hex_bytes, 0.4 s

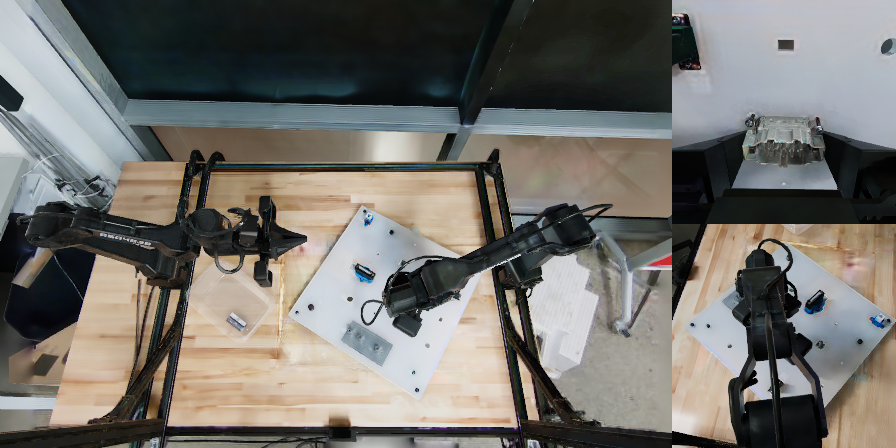R 200 970 227, -2 100 8, -52 6 -85, 64. Camera 1031, 0 91 42, 100 0 0

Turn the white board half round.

7C86E77FE78E79F46DB53
